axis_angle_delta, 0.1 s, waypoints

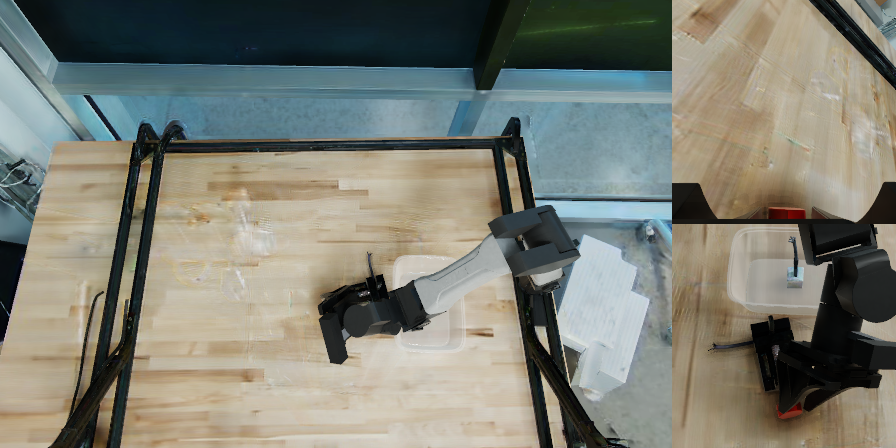R 459 52 33, 79 -20 -58, 23 -78 58, 43. Camera 446 316 1076, -1 -40 -92, -100 1 0

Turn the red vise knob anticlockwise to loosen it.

position: 0.1 -0.5 -0.5; rotation: -0.90 -0.40 -0.20 2.9; gripper: 4.2
